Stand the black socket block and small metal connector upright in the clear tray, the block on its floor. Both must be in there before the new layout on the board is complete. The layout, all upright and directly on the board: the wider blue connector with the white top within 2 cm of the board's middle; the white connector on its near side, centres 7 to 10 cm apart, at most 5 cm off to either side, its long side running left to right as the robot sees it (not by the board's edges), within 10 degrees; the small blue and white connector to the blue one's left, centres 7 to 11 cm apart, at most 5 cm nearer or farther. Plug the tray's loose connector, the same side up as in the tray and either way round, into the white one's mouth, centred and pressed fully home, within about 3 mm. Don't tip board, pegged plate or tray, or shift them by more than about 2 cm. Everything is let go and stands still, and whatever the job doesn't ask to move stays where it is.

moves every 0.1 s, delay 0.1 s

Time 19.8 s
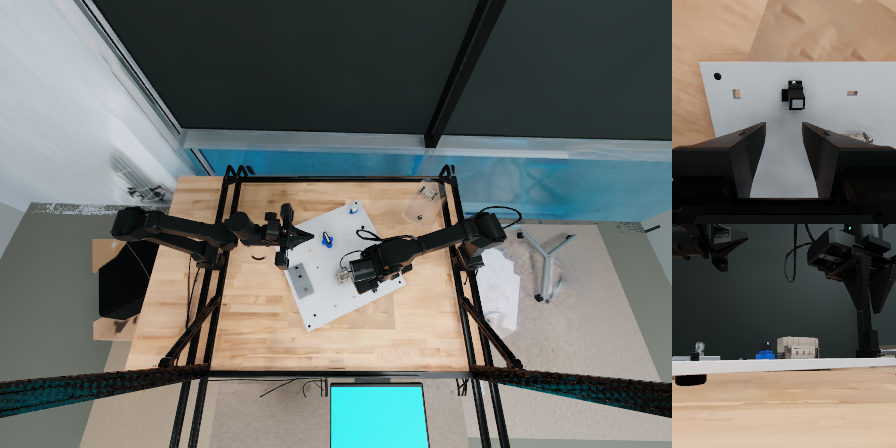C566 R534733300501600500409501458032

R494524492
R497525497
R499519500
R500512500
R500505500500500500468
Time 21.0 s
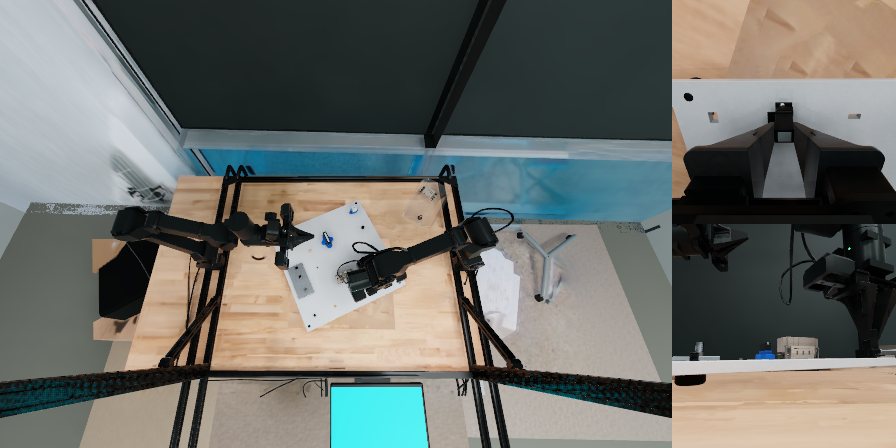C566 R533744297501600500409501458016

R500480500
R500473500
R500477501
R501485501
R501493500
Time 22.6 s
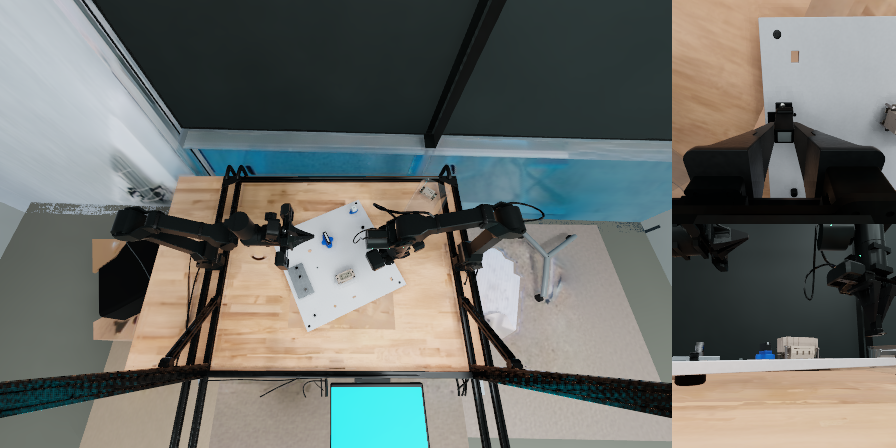C566 R549733322501600499409501459016

R540502560501499500490
R540501560
R541501560
R541501559501500499490
R541501559
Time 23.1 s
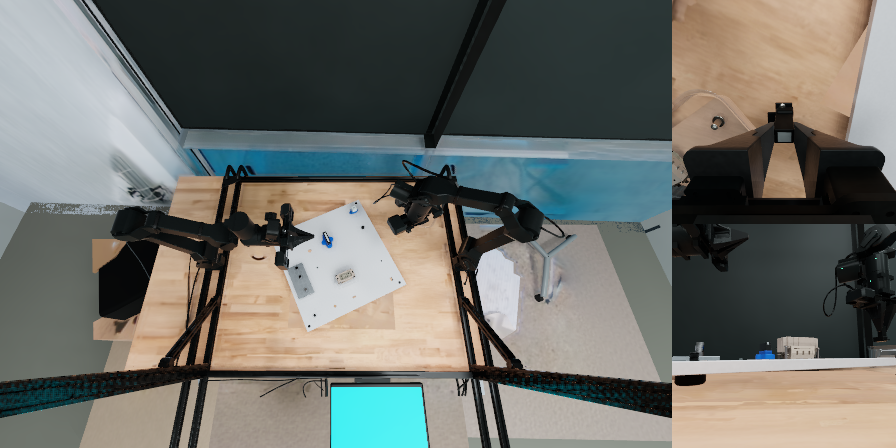C566 R568734352500600499409500459016

R540500559
R537504555
R534509549501500499490
R521524531
R509535516
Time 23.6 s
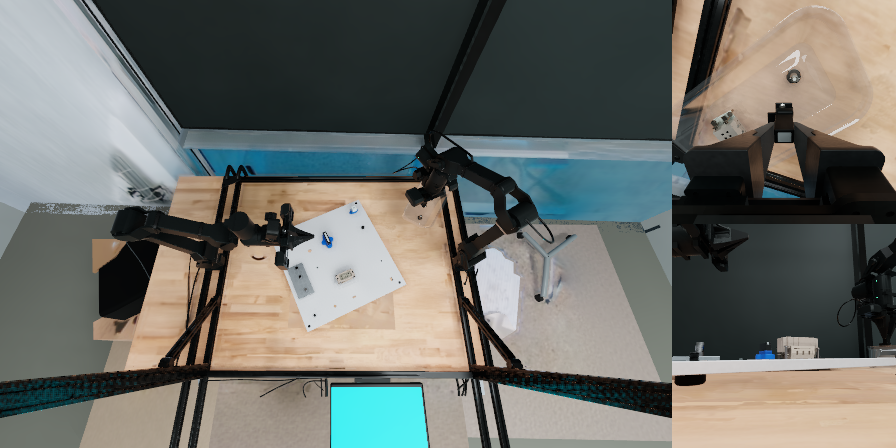C566 R585737378500600500409500458016

R502535504
R501528501
R500517500
R500511500
R500505500500500500515
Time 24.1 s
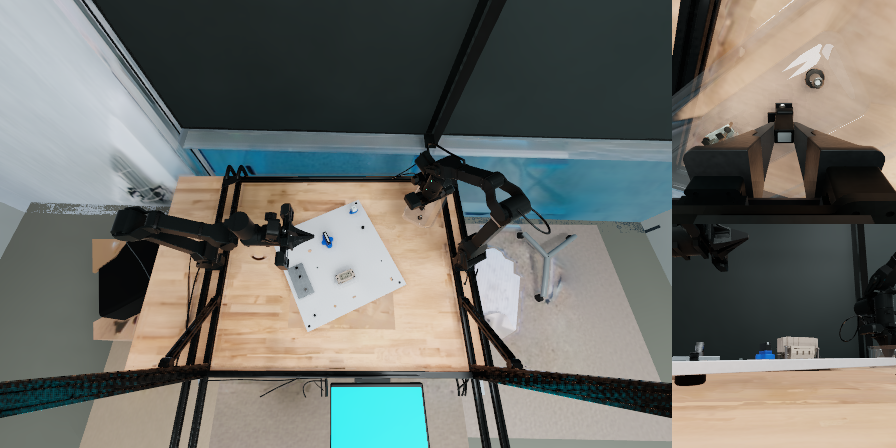C566 R587750381501600500409501459016

R501502499499500500515
R501502499499500500512
hold
hold
hold
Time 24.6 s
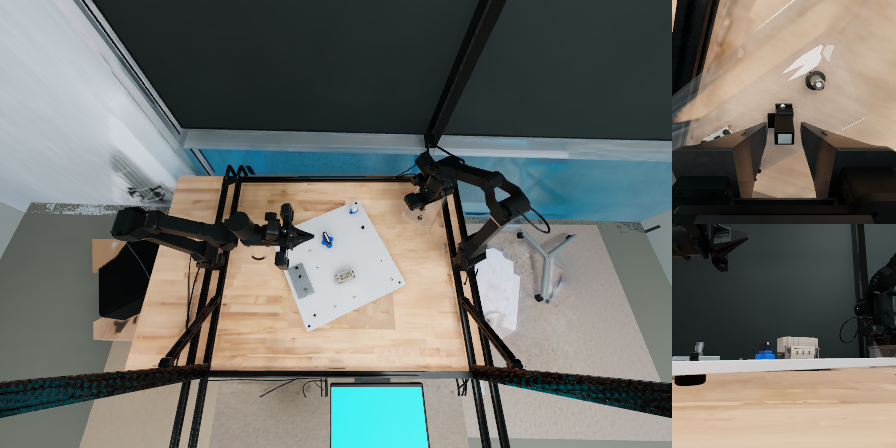C566 R587751381501600500409501459029

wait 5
R500493500
R500485500
R498473499
R496464498500502501500
R479468492500510503500
R465478485498517504500
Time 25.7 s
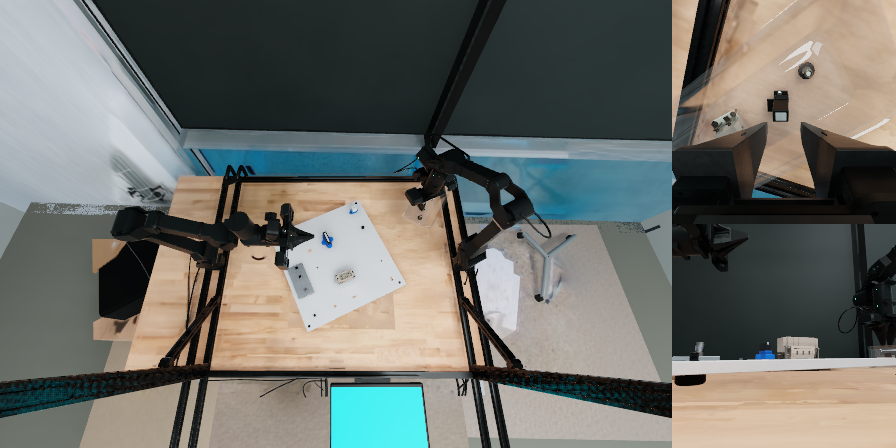C566 R585740380500600499408500460029

R448490480496523505500
R441496477495527506500
R437499475494529506500
R437499475494529506500
R437498475493529505500
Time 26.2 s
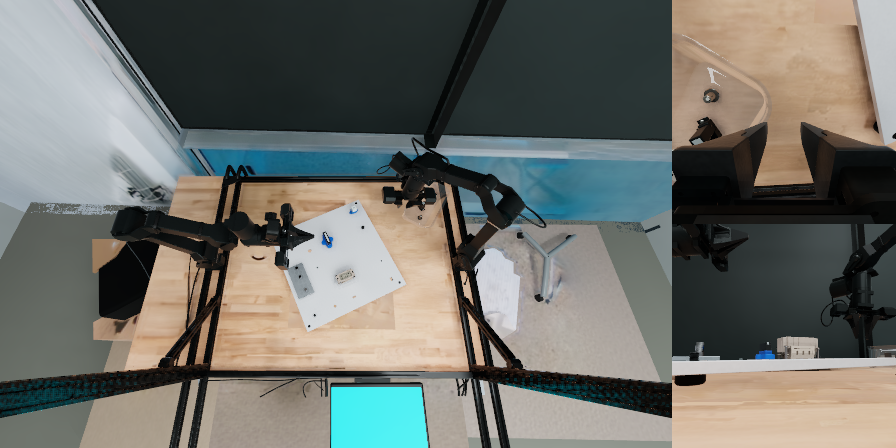C566 R559736369492600495400492503029

R437498475493529505500
R437498475492528505535
R437498475491529504535
R437497475491529504523
R437497475491528504505
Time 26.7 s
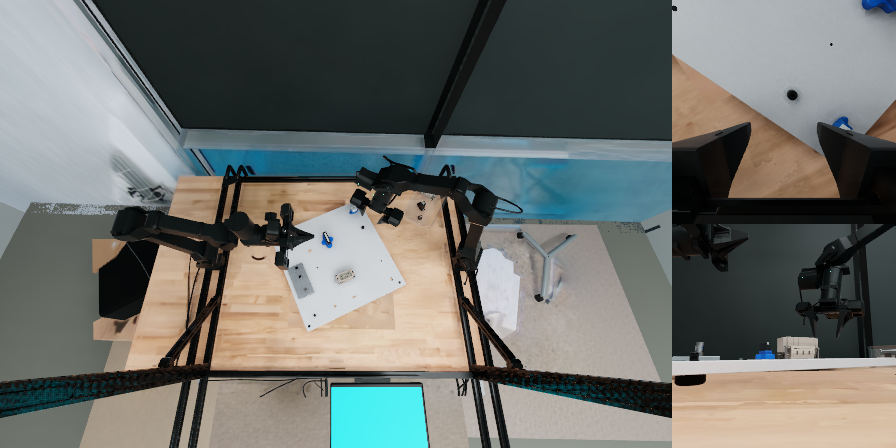C566 R527736357482598489415490551061

R438497476490528504500
R438496476489527503500
R443496478489524503500
R449497480490522502500
R465498486493516501500
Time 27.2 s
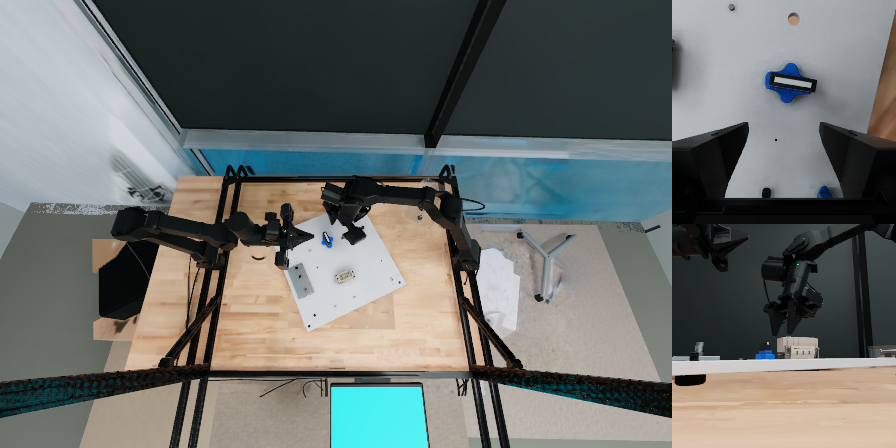C566 R497735345472595485447498585063

R478498491495510501500
R491500497498504501500
R497500500
hold
hold
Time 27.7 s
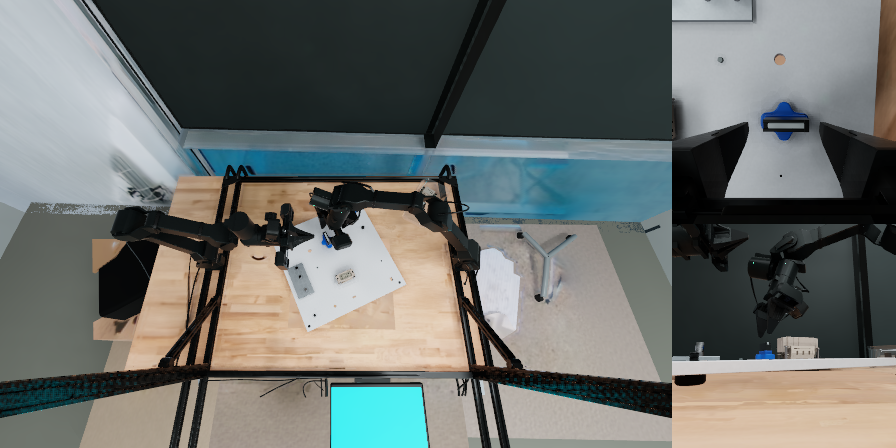C566 R490736342469594483458502591063

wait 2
R499505500
R499511500
R499515500
R499518499
R499514499
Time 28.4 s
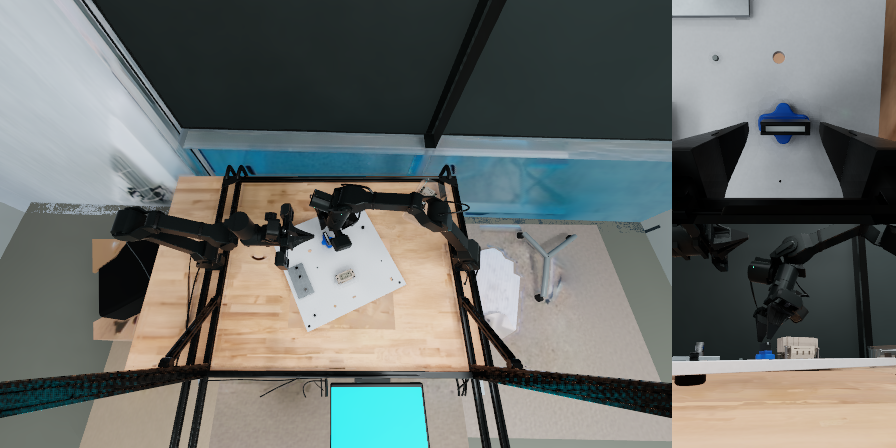C566 R489739342469594483458502591063

R499509500
R500503500501500500460
R500501500501500500460
R500501500500500500460
R500501499500500500460
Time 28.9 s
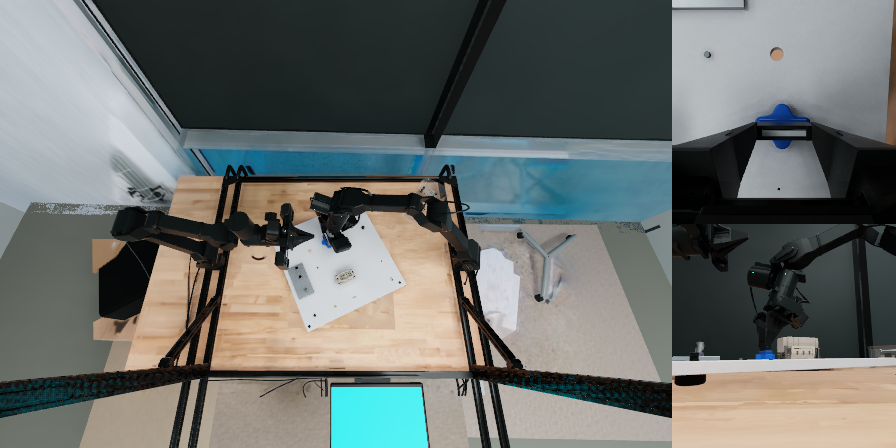C566 R489743342469594484458502591047

R500500500500500500460
R500500501500500500460
R500495499
R500489500
R500485500
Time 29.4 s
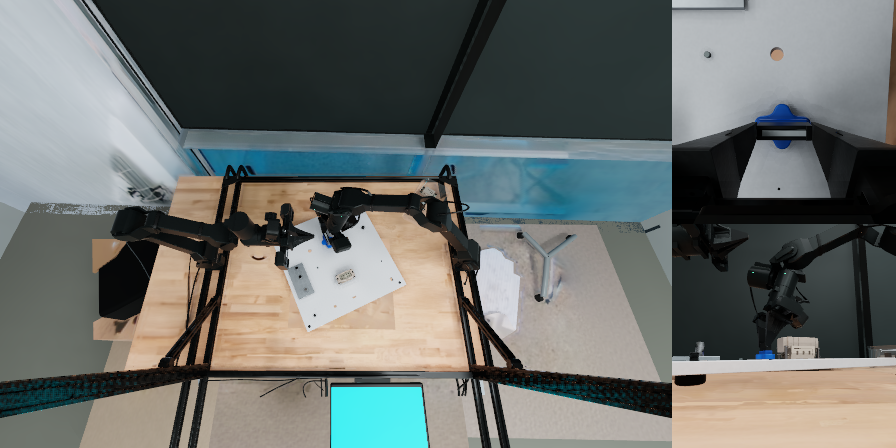C566 R489742342469594484458502591047

R500484500
R500491500
R500497500
hold
hold
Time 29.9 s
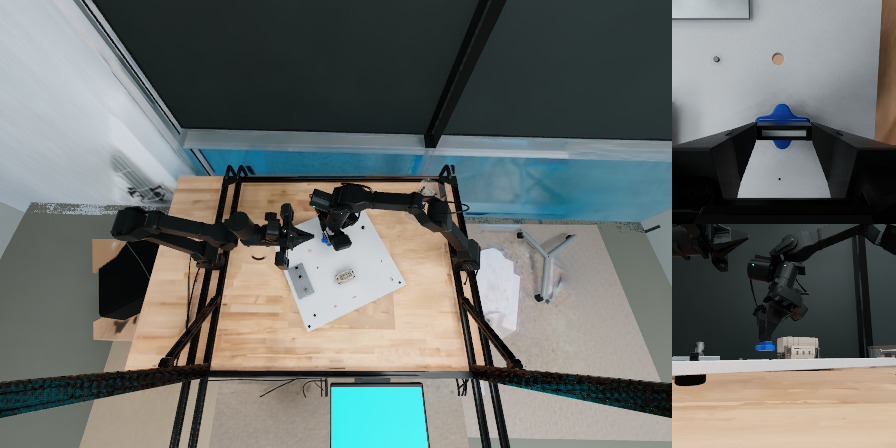C566 R489737342469594484458502591047

hold
R503500494500497500490
R505500489500493500490
R511502476500485500490
R515502465501478500490
R516505462501476500490
R514506464501477500490
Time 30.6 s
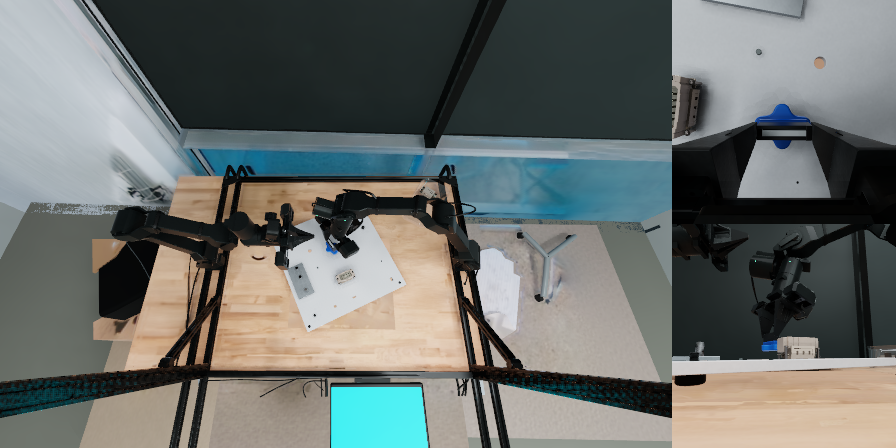C566 R494738331474594478439502579047

R510510478500485500490
R505512489500492500490
R502510497
R500507499
R500504500500500500515
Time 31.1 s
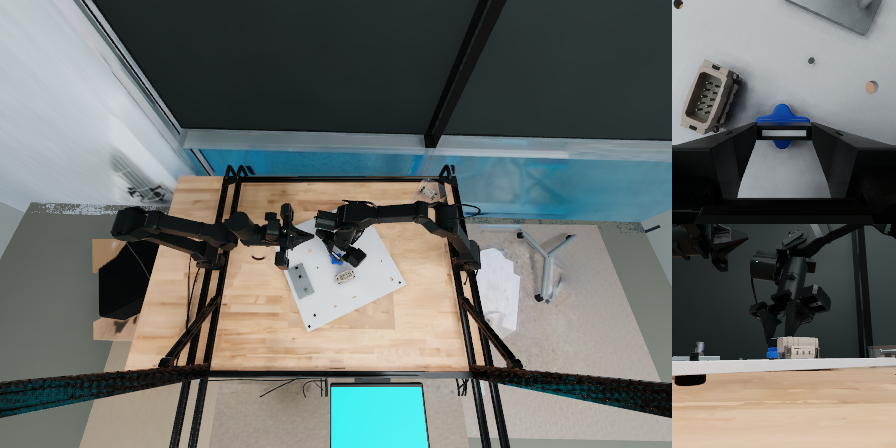C566 R498742323478594473425502567047

R500502500500500500515
R500500500500500500513
hold
hold
hold
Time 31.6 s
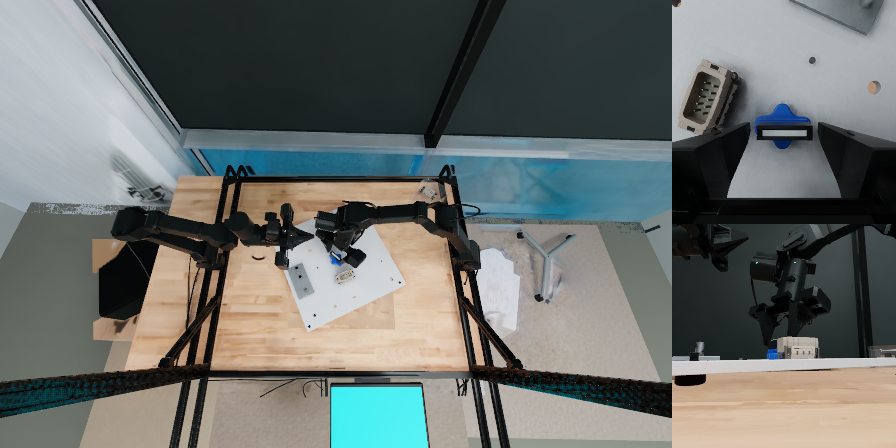C566 R498743323478594473425502566060

R500493500
R500485500
R506482497500501499500
R511482495501503498500
R524490488502510495500
R536498481503516493500
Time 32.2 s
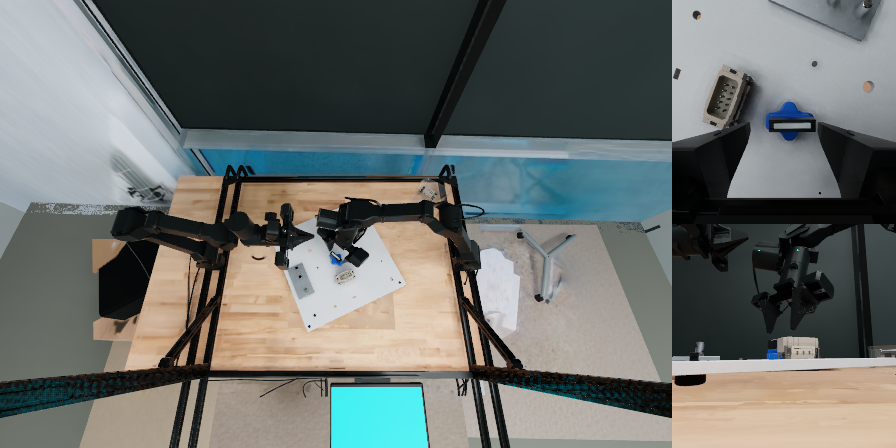C566 R501736322479594474427502569060

R528502474504522492491
R513501472505525492491
R500500479505520494494
R496500486503514496500
R496500495502506498500
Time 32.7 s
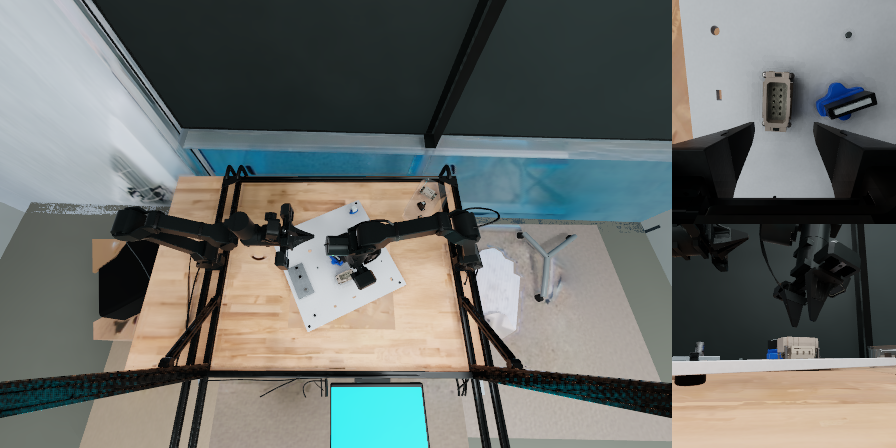C566 R509735310484598489455502589052

R499501498
hold
hold
hold
R498503497
R495506494
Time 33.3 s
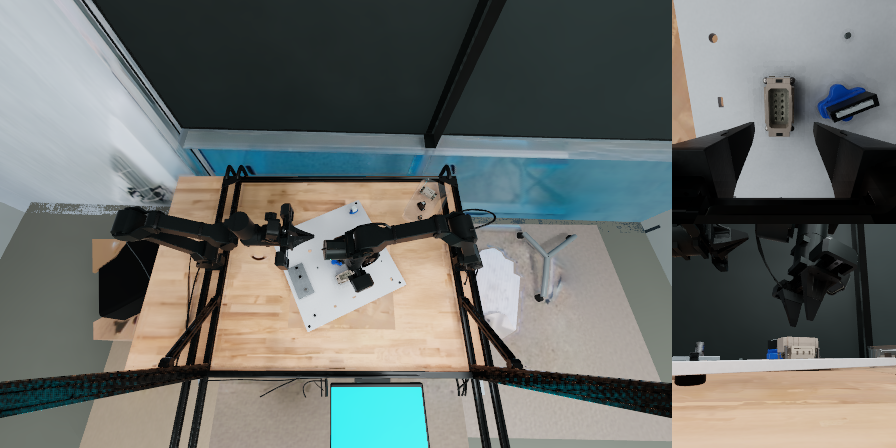C566 R508735309485598491458502591052

R495517492
R495526493
R497525496
R499519499
R500511500
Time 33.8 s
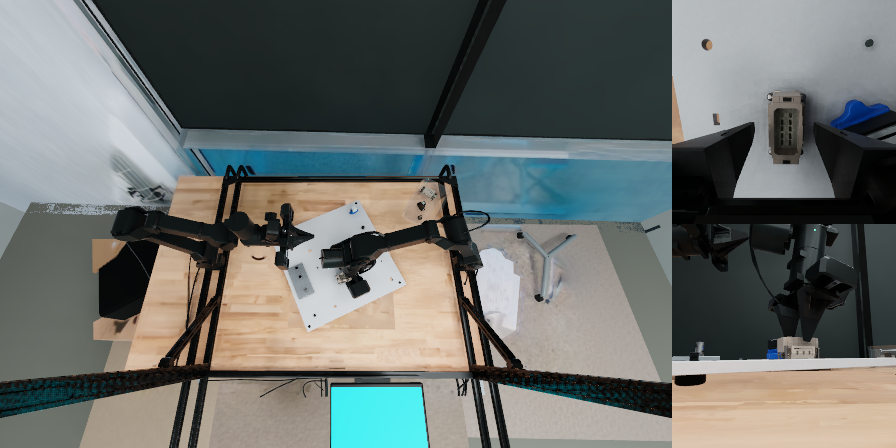C566 R506744306485598491458502591052

R500507500
R500504500500500500460
R500502500499500500460
R501501500500500500460
R501500499500500500467
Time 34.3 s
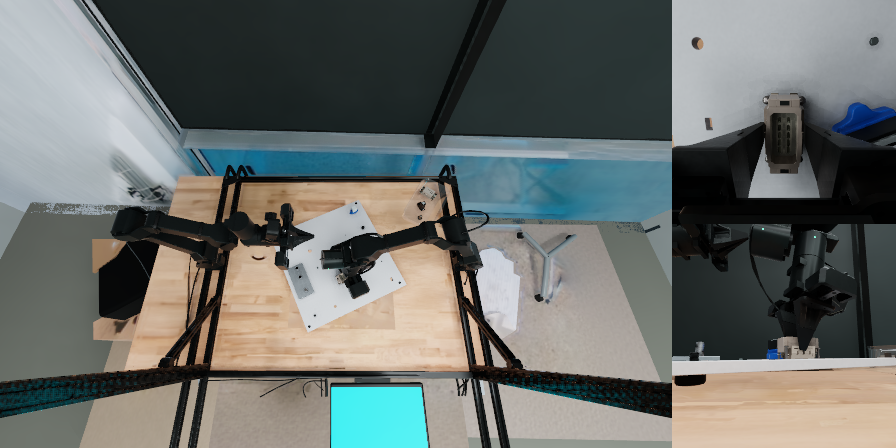C566 R506747307484598491458502591033

R501501500500500500467
R500500500500500500467
R501495500
R501489500
R500485500
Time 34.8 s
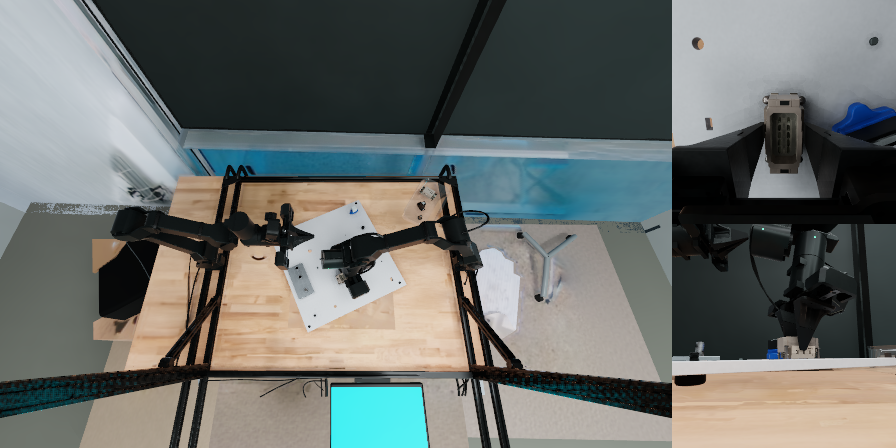C566 R506746307484598491458502591033

R499484500
R500491500
R499496500
hold
hold
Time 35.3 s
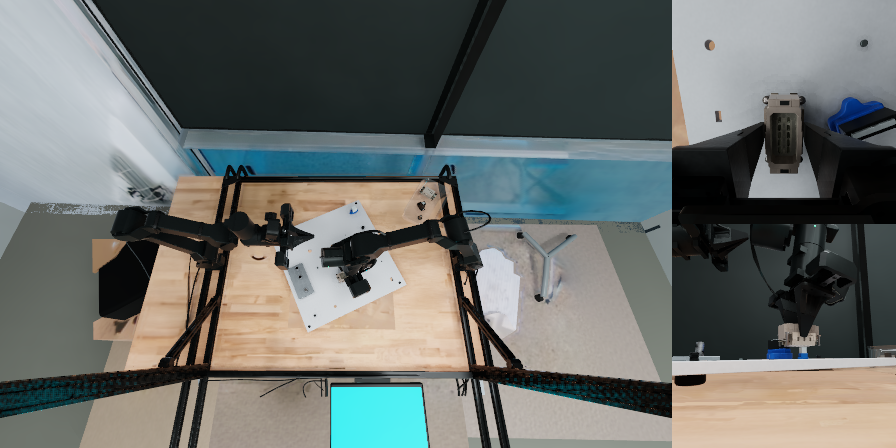C566 R507742307485598491458502591033

R501499502500496500490
R503499504500492500490
R508500509501481500490
R512501513501473500490
R515501518501465501490
R517501520501460501490
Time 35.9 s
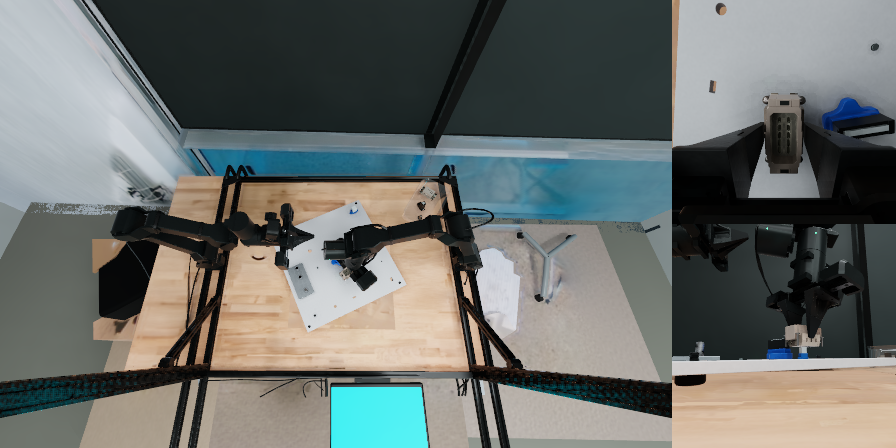C566 R510742311488598487434502575033

R518502521502459500490
R518502520502458500490
R517505518501464500490
R514505515501470500490
R509508510501480500490
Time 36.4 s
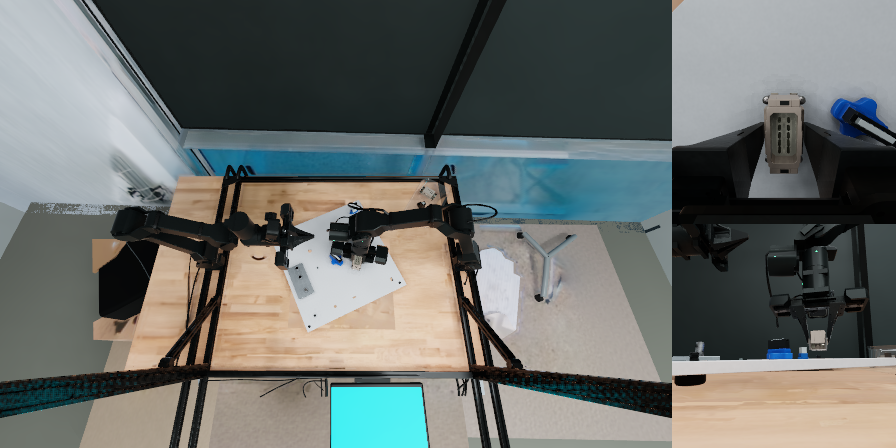C566 R518743320498598482401501517033

R505510505501487500490
R502510502500495500490
R500508501
R500504501500500500515
R500501500500500500515
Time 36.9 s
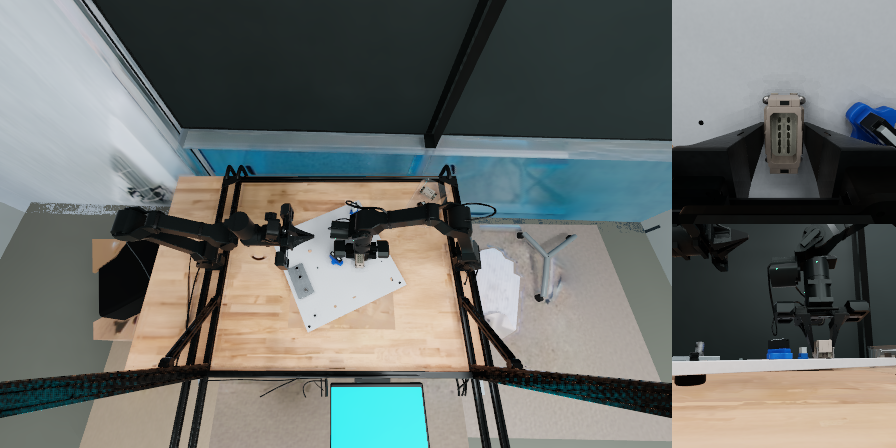C566 R520747322501598482400501502033

R500501500500500500514
hold
hold
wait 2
R500491500
R500484500
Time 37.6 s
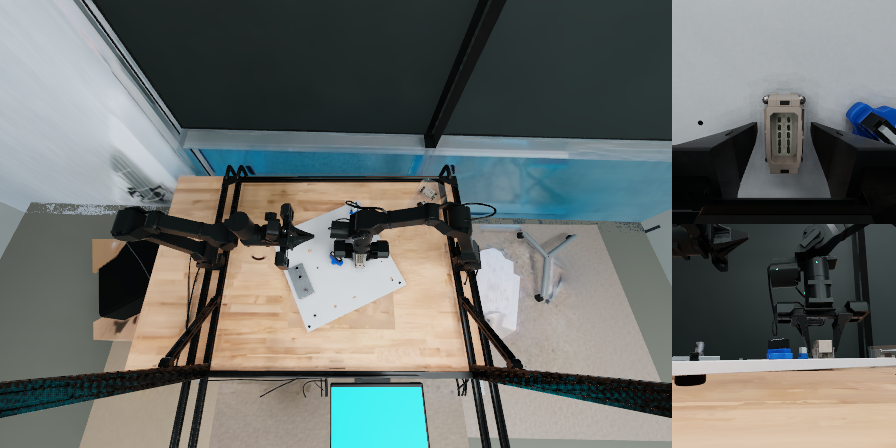C566 R520747322501598482400501502047

R499476511502497502500
R500471522505495502500
R498480546510489503500
R497491564514485504500
R496498574515483503488
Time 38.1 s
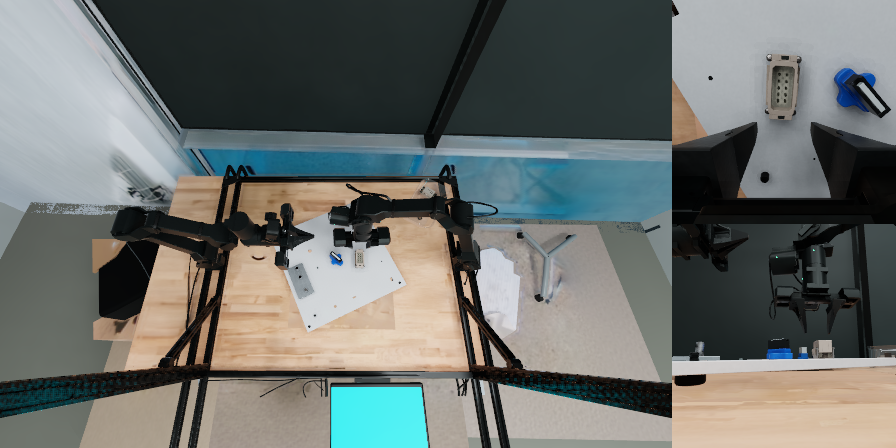C566 R520737334499599490400498492047

R495499575516482503488
R495499570515483502492
R496499564514484501500
R497499546510489500500
R498499529506493500500
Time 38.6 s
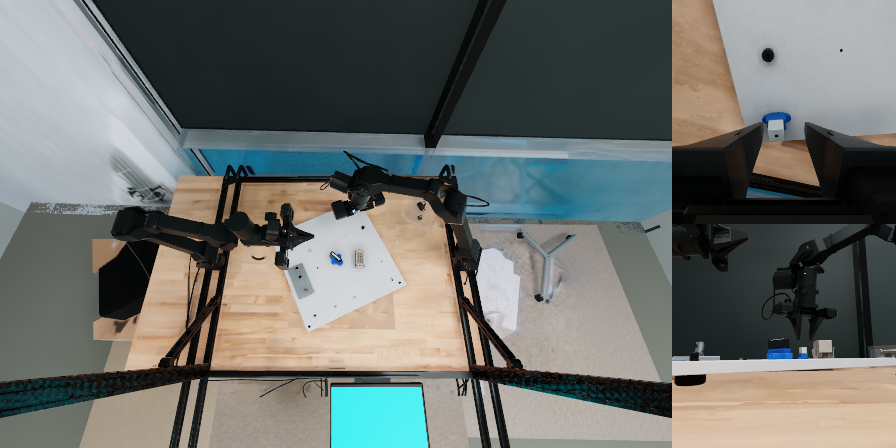C566 R517737368494599512407499463036

R499499512503497500500
R500500504
hold
hold
hold
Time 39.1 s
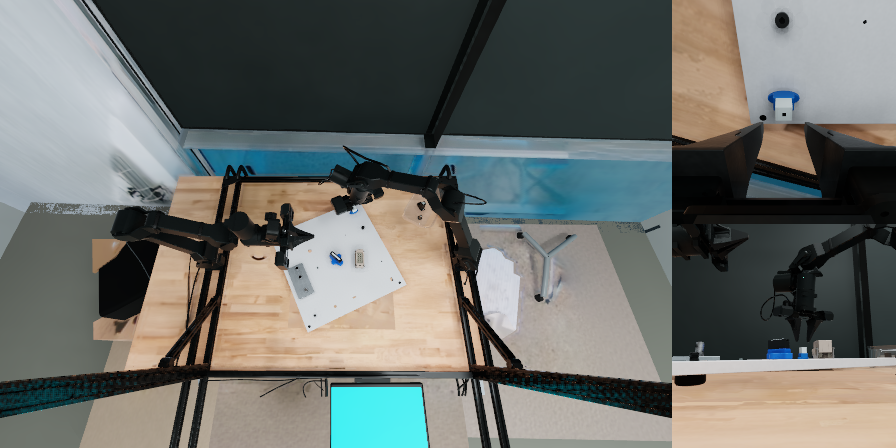C566 R517737373494599515409501458036

hold
R500506500
R500511500
R500515500
R500516501
R499513501
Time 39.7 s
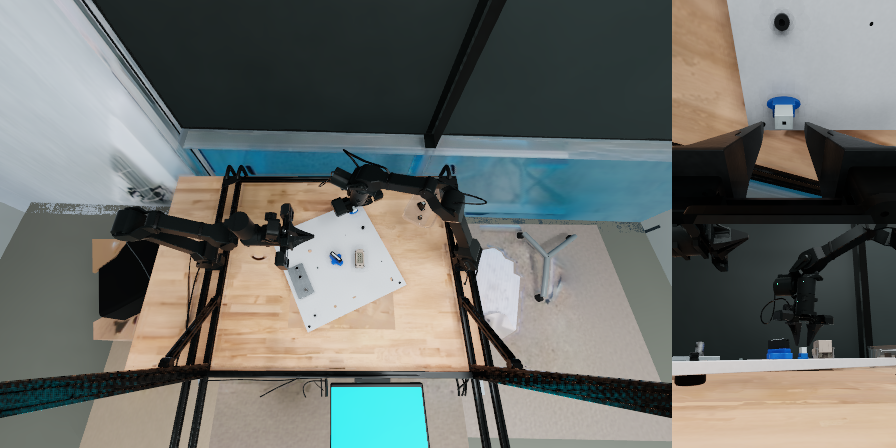C566 R517741373493599516409500458036

R500508500
R500503500500500500464
R500502499500500500464
R500500500500500500477
R500500500500500500484
